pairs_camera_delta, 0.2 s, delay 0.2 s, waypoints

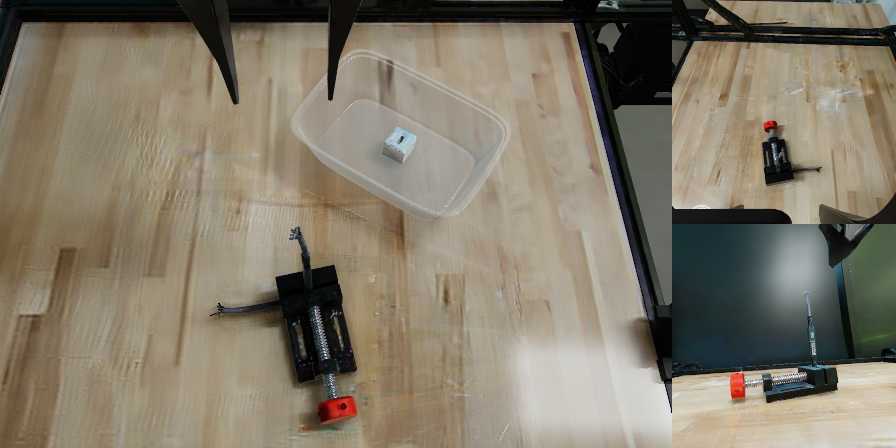R -38 -99 431, 4 97 23, -100 4 -2, 64. Camera 584, 0 -45 -89

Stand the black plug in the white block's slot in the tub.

position x=+4 y=+57 z=+49 rotation rx=+1.5 ry=-3.5 rz=-5.1 grip=-21
